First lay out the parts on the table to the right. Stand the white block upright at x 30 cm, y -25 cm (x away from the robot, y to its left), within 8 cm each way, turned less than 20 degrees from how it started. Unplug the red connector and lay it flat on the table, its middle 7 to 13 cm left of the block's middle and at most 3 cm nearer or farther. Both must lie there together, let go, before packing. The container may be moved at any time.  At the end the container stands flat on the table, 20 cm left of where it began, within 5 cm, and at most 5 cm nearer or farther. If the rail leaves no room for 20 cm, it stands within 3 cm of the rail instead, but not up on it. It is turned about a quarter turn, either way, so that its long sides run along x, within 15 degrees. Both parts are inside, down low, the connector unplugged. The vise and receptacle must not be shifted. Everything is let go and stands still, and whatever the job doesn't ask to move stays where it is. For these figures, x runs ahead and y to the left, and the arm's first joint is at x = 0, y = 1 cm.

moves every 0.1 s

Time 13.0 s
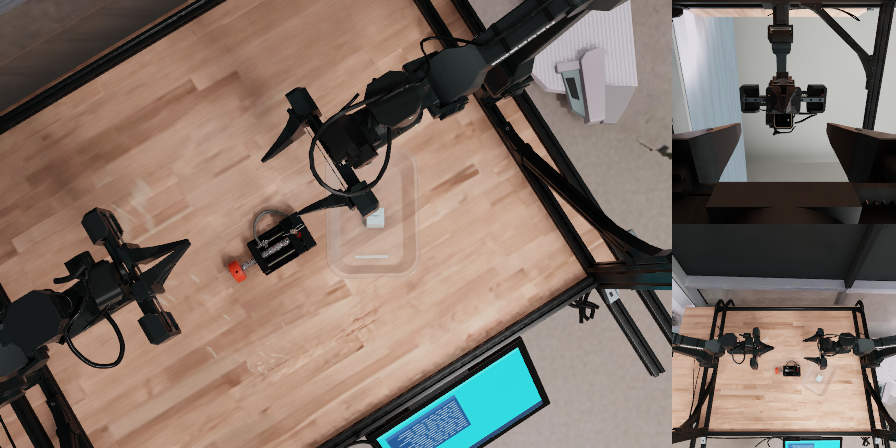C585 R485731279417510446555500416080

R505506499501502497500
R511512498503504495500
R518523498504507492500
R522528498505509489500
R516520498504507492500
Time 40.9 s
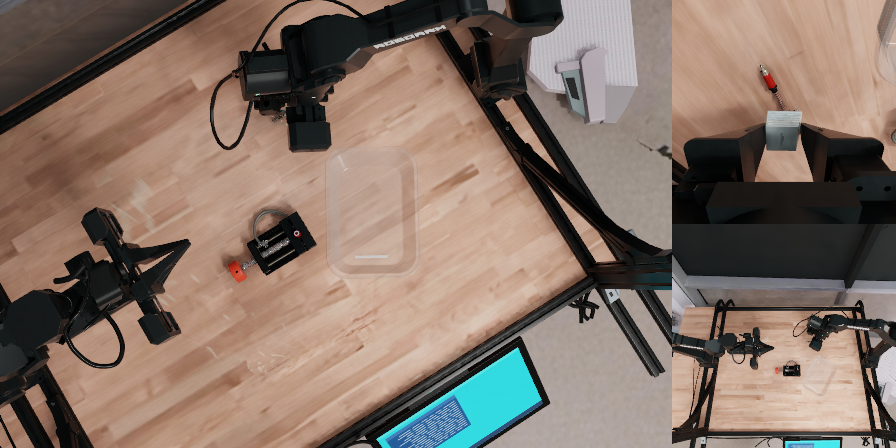C585 R489778318479598498509500400030

R520495467
R512497480
R512499481
R515498476
R520498468499500499490
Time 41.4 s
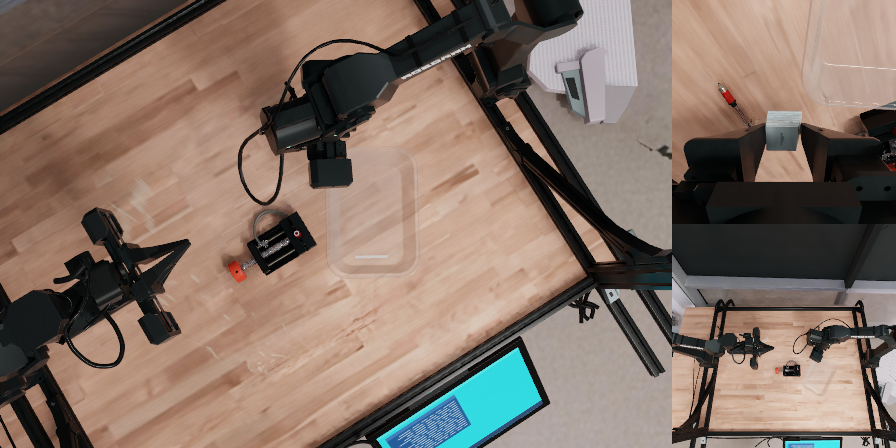C585 R497776304479598498509500400030

R513499480
R512500481500501500490
R515501475500502500490
R519501468
R512501481
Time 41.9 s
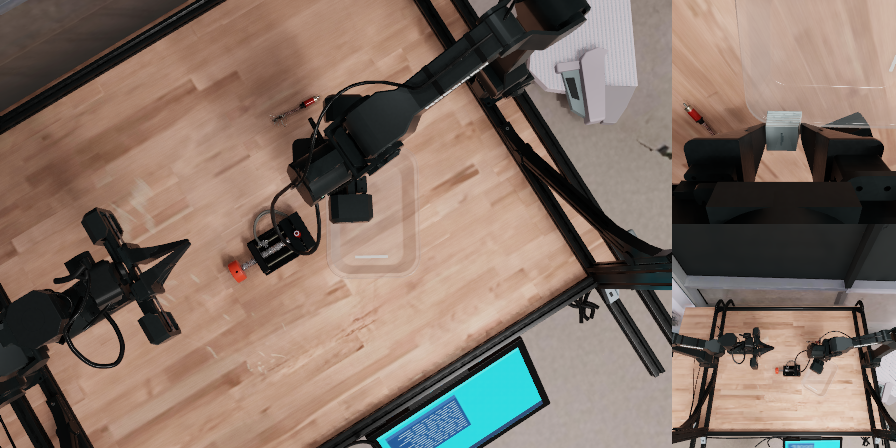C585 R505776292480598498507499400030

R512500480500501500490
R515501474
R519501468500502499490
R511501481
R511503481
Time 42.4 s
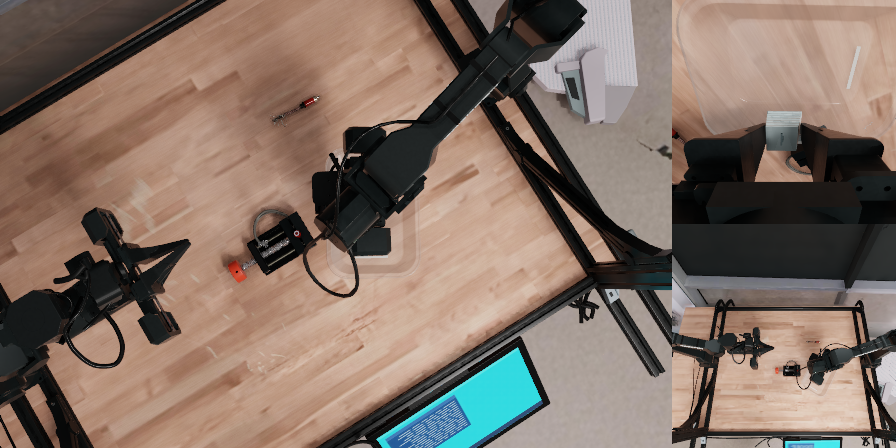C585 R512776281480598499505500400030

R514507475500502500490
R517507471
R512516479
R507523486
R505521493
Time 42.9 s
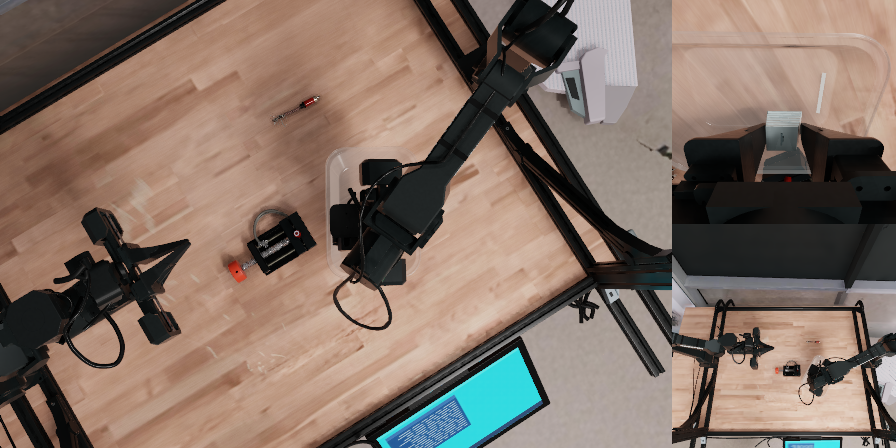C585 R518783270480598499504500400030

R502517497
R501516499
R500516499
R501513500
R500507500
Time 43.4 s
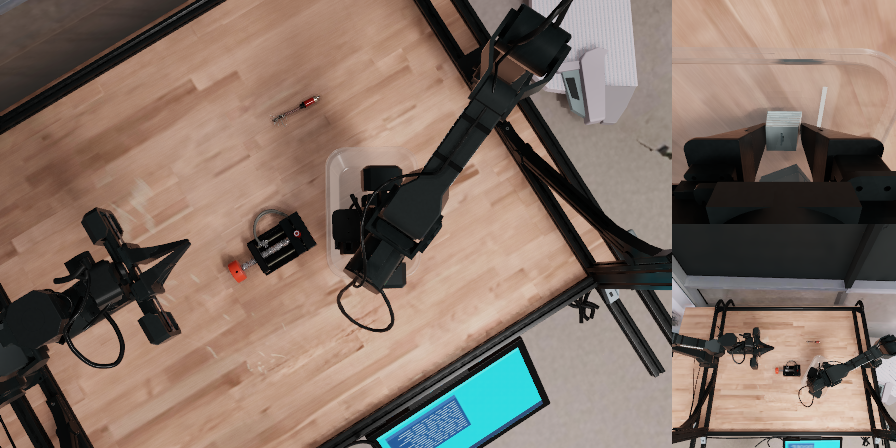C585 R518790270480598499504500400030

R500506500
R500507500
R500507500
R500507501
R500507501
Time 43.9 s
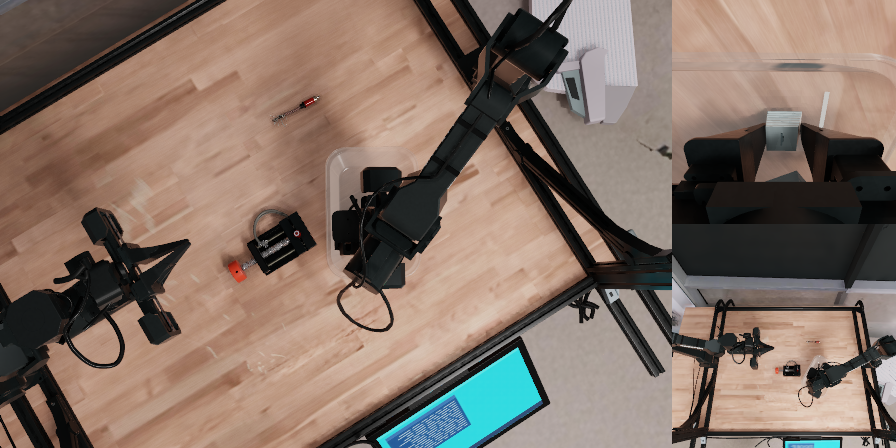C585 R518792270480598499504500400030

R501508501
R501505501
R500502501
hold
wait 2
R500501500500501500519
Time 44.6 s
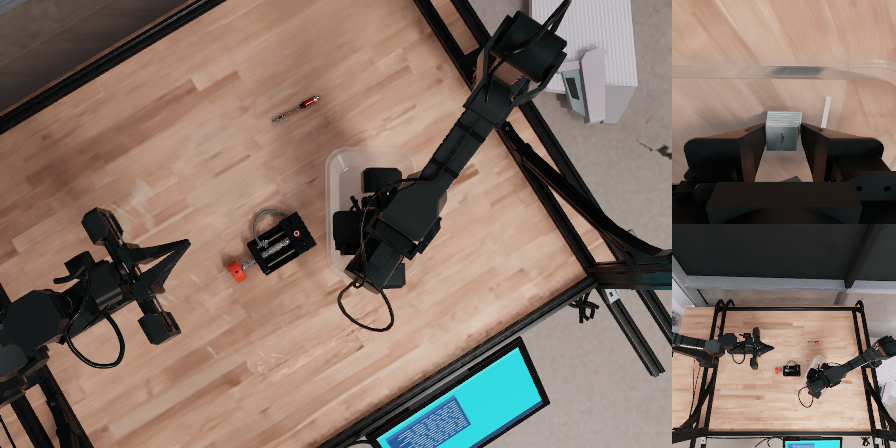C585 R518794270480598499504500400031

R500501500500501500519
R500500500500500500517
hold
hold
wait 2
R500489500
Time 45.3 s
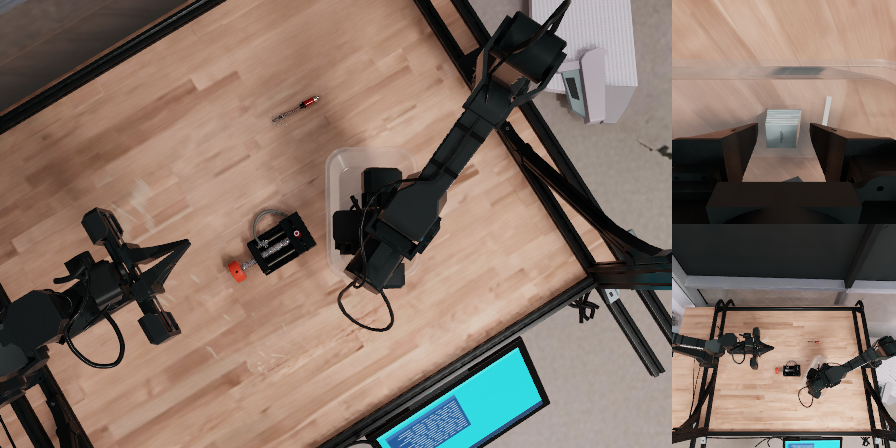C585 R518794269480598499503499400048

R500477500
R499461504500499501500
R498451509500498502500
R493465520500493504500
R490485530500490505500
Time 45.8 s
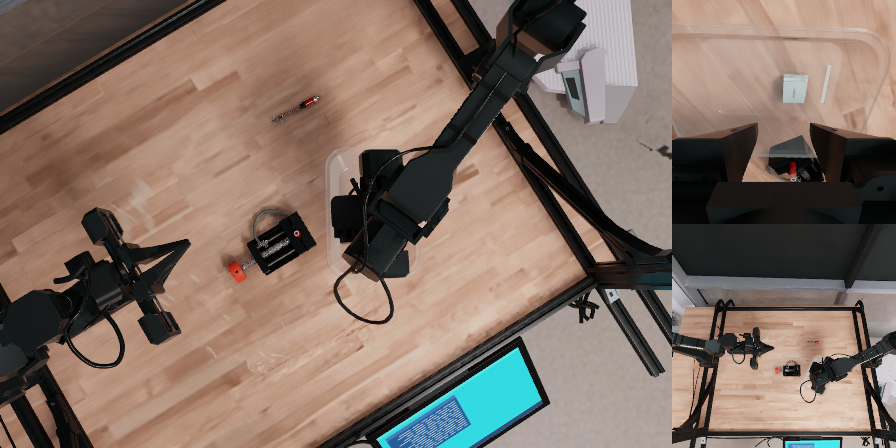C585 R516777275476597497509500400048

R488495535500488506500
R488497535500488506496
R488499535500488506500
R489501534499488506500
R493501521499493503500
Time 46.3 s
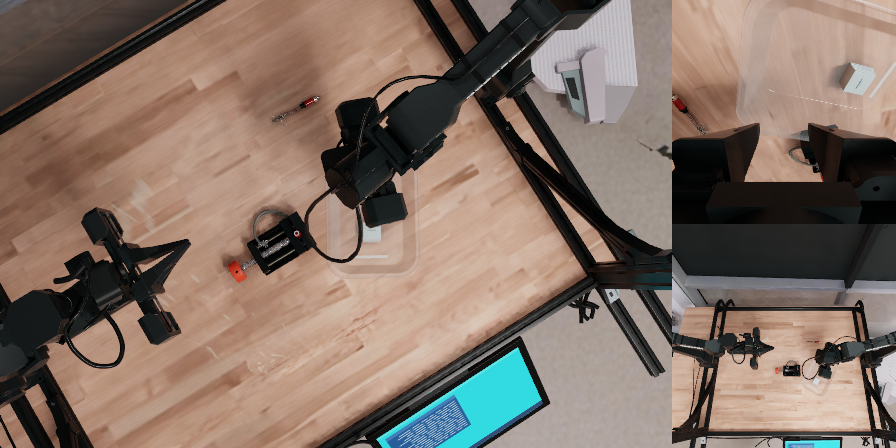C585 R510776292468594491528500404045

R493501522499493503500
R491500528498491505500
R489502535499488506500
R493501521499492504500
R493503520498494504494
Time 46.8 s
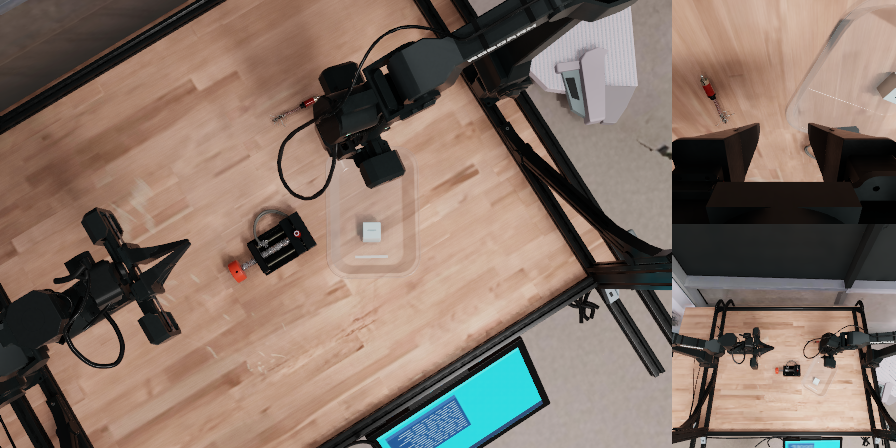C585 R506776304463591483541500409044

R491504527498495505494
R488505535498494506500
R492503522498495504500
R494505519498498504500
R494506519497499504500
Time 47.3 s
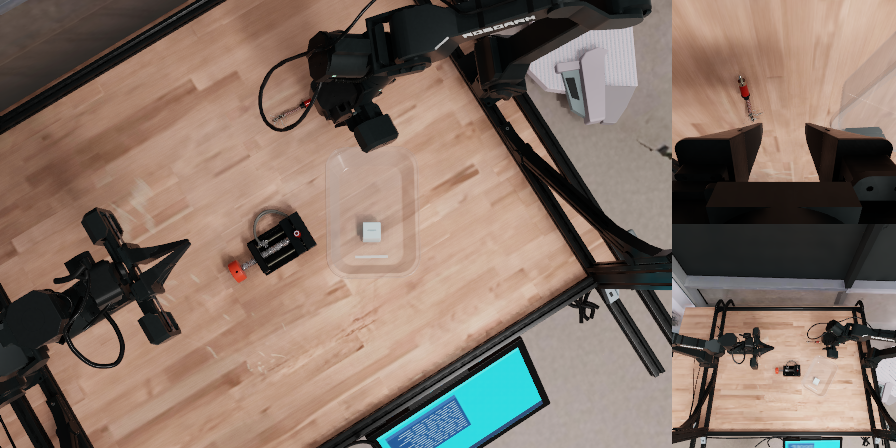C585 R501778317457587477546500411039

R493506521498500504500
R495505516499499504500
R496505512499499503500
R497503509
R498503507499500501500
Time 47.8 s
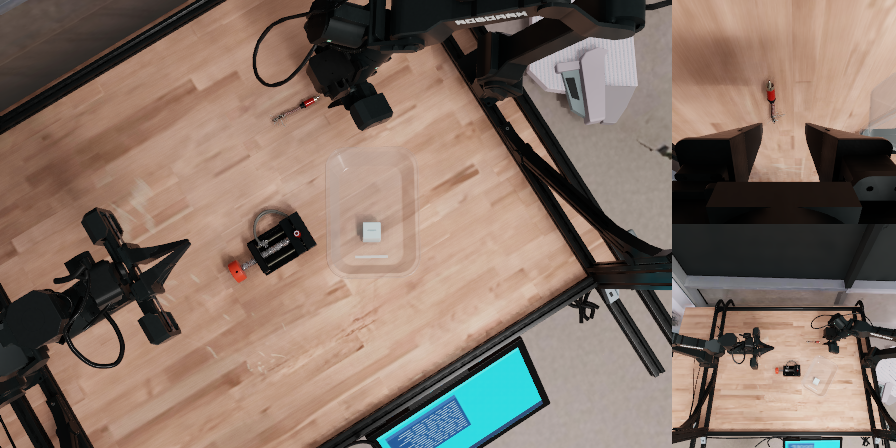C585 R499780324452584475548500412039

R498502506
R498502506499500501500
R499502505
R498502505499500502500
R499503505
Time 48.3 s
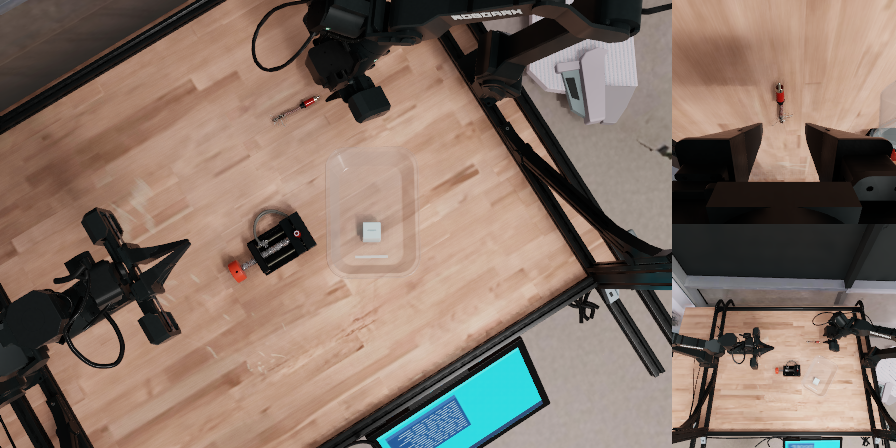C585 R498781326451583474547500412039

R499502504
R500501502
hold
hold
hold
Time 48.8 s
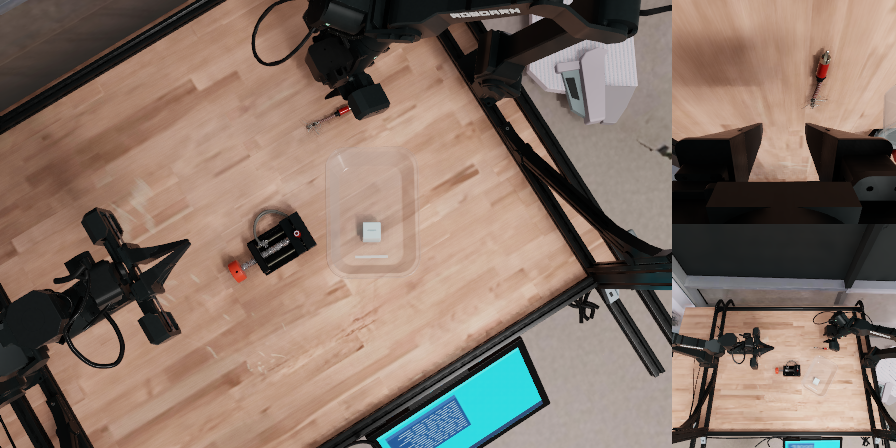C585 R497781328450582473547500412039

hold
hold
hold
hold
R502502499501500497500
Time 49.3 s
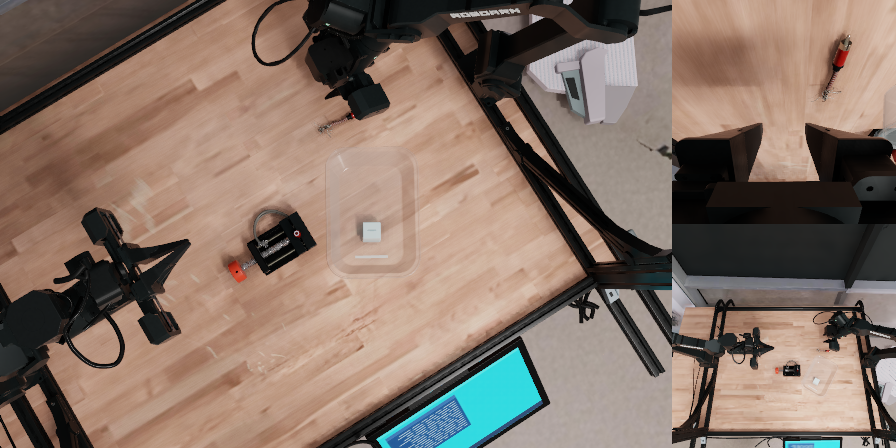C585 R497781327451583473547500412039

R506505497503500494500
R510507494505501490500
R514509492507502486500
R516510491508502484500
R516510491508502484500
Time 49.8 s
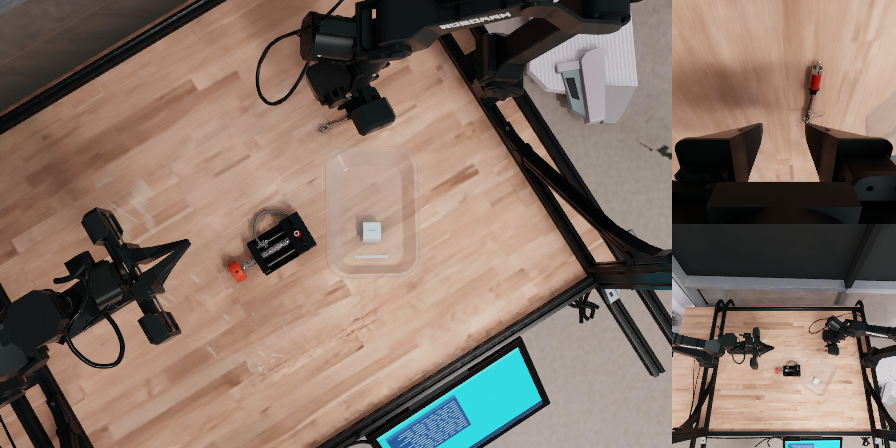C585 R504785324469594483546499411039

R515511491508502484500
R515512491508502484500
R511516493507502487500
R508519495506501488500
R503518497504501492500
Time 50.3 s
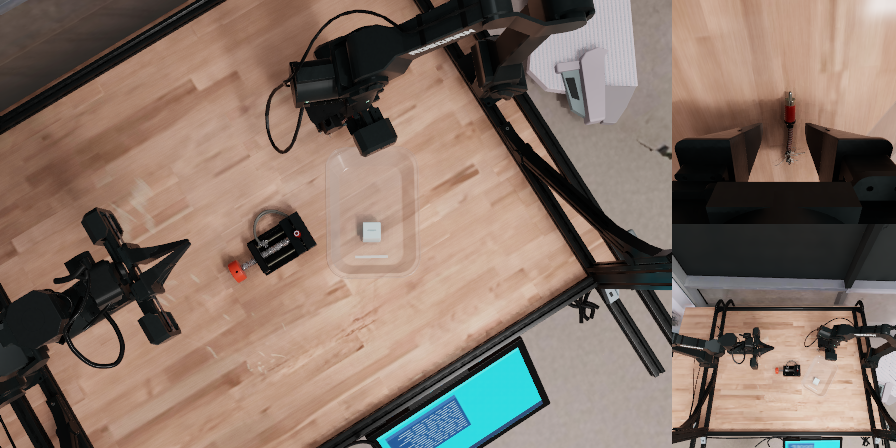C585 R509793320492600495544500410039

R499515498502501496500
R499509500501500498461
R500503501501500499461
R500500500500500500475
R500500500500500500491
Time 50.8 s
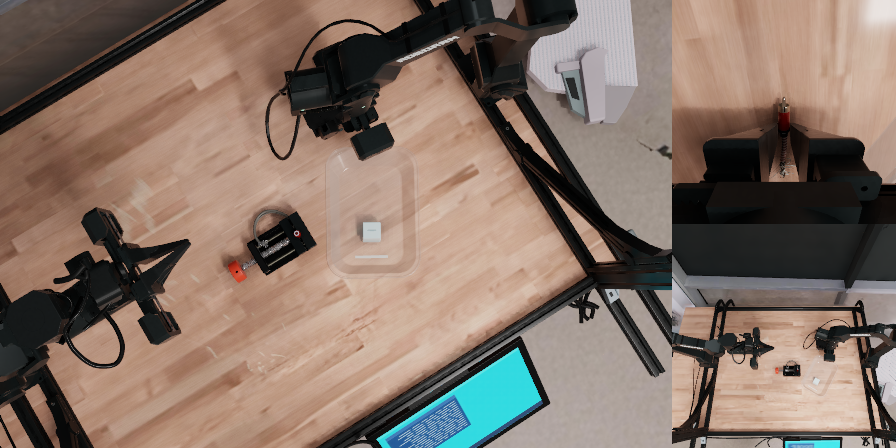C585 R509796320495600497543499410011

R499500500500500500491
R499500500500500500491
R499490500
R501481500
R500470500
R500465500
